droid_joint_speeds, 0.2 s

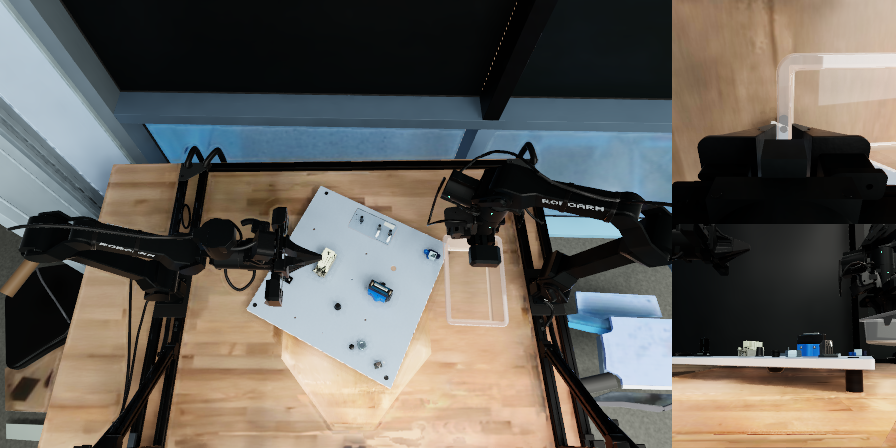R joints -27 77 58 -71 0 -25, 185 -97 121, 0 -1 -100, 3 100 -1, 12. Camera 480 311 1054, 2 -43 -90, -100 -1 -2

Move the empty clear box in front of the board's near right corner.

[-0.52, 0.38, 0.33, 0.01, 0.00, -0.93, 1.00]
